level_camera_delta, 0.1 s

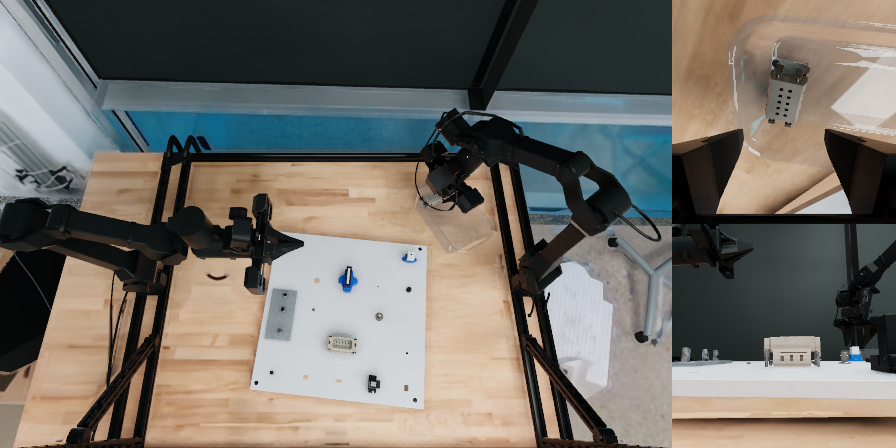R 261 947 531, -25 97 0, 53 14 -84, 60. Camera 1033, 0 91 42, 100 0 0

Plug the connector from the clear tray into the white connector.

R500516499500501500499
